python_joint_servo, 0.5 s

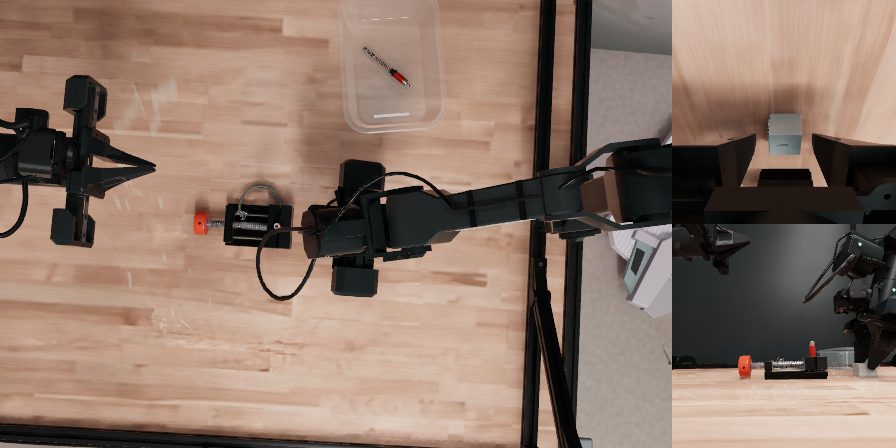R joints 11 93 46 -24 3 11, 320 50 24, 34 -1 -94, 1 100 -1, 51. Camera 321 118 1054, 1 -7 -100, -100 -7 0
arm.servo_j([0.187, 1.620, 0.807, -0.419, 0.061, 0.187])
arm.gripper.move(0.051)

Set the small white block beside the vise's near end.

arm.servo_j([0.236, 1.204, 0.798, -0.719, 0.093, 0.225])
